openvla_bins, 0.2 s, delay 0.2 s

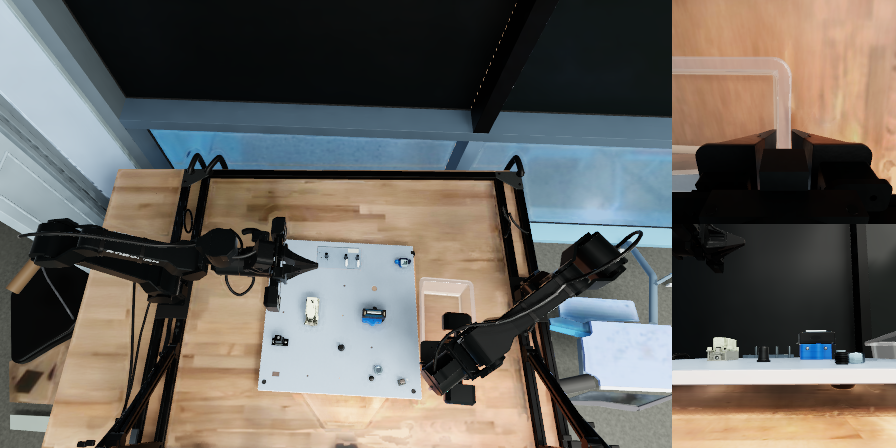R 262 314 964, 0 42 91, -8 91 -42, 12. Camera 1079, 0 -42 -91

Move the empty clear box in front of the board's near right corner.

128 128 128 128 128 128 0
